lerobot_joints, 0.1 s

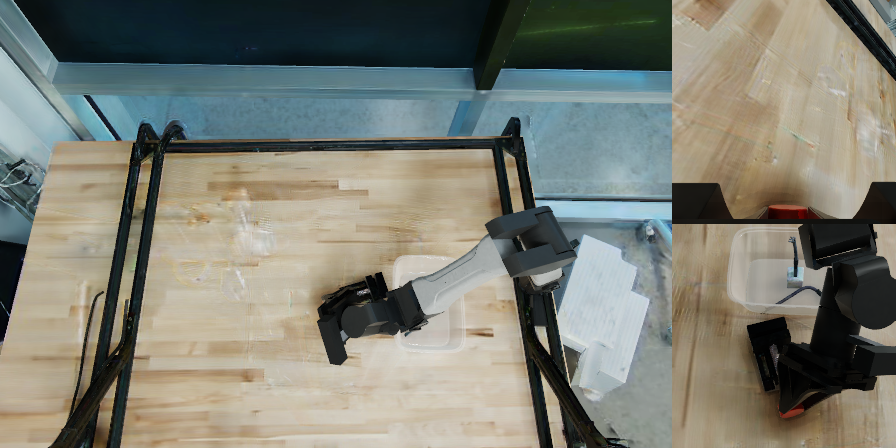R joints 18 113 59 11 26 -27, 457 50 26, 77 -21 -61, 26 -77 59, 32. Camera 446 316 1076, -1 -40 -92, -100 1 0
{"j1.pos": 17.6, "j2.pos": 112.6, "j3.pos": 59.3, "j4.pos": 10.9, "j5.pos": 25.6, "j6.pos": -26.5, "grip.pos": 43}

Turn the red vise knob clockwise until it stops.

{"j1.pos": 21.9, "j2.pos": 116.9, "j3.pos": 56.5, "j4.pos": 23.9, "j5.pos": 39.9, "j6.pos": -36.1, "grip.pos": 24}
